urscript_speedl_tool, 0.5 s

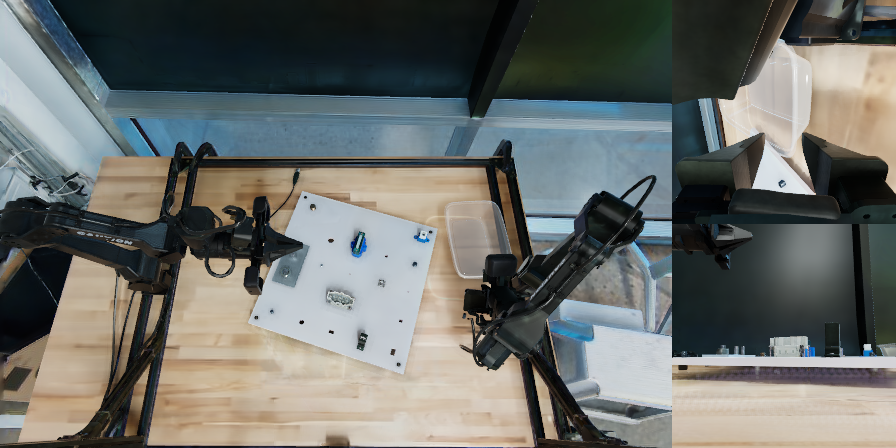R 345 916 295, -2 70 71, 2 71 -70, 36. Camera 1009, -1 90 43, 100 1 0

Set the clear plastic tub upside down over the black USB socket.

speedl(in_tool([-0.002, 0.011, 0.023, 0.00, 0.00, 0.00]), a=5)
rq_move(143)
